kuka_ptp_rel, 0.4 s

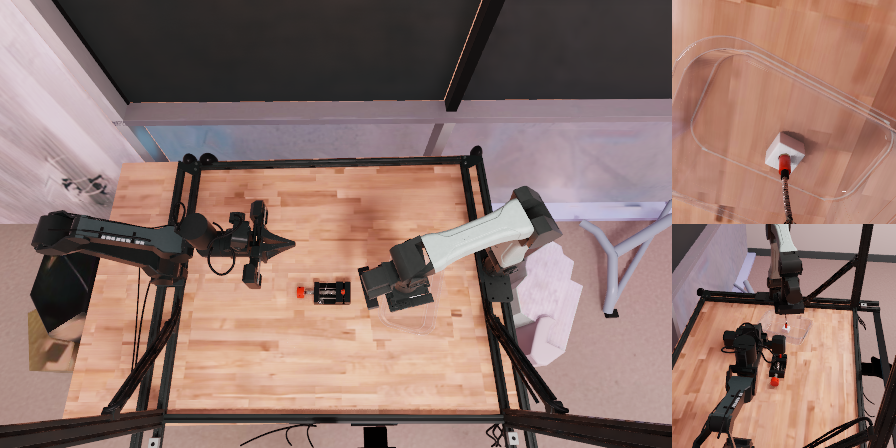R joints 17 101 84 -80 0 5, 237 78 138, -11 -3 -99, 21 -98 0, 62. Camera 452 314 1067, -1 -39 -92, -100 1 0

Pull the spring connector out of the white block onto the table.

PTP_REL {A1 -0.17, A2 8.03, A3 -0.96, A4 2.33, A5 -0.64, A6 -0.25}
GRIP(58.0)
